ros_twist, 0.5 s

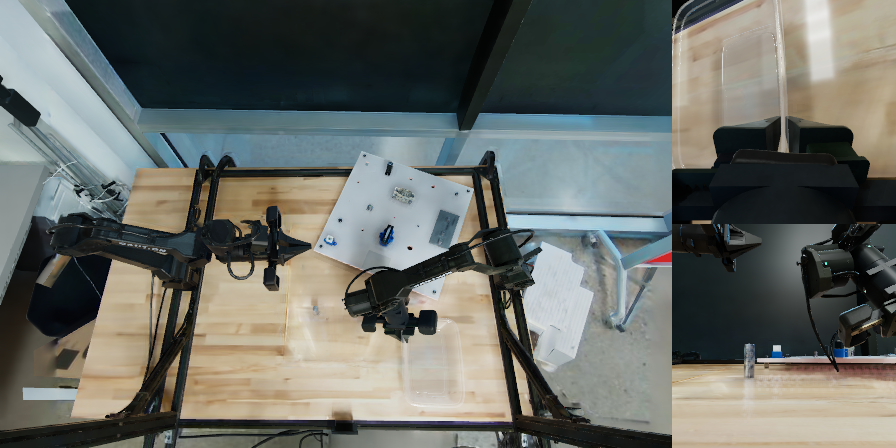R 302 161 40, -30 50 -82, 91 -10 -39, 4. Camera 461 279 1046, 2 -41 -91, -100 1 -2

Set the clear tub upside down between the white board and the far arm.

twist: {linear: {x: 0.006, y: -0.007, z: 0.044}, angular: {x: -0.01, y: -0.24, z: 0.06}}
gripper: {position: 0.000}
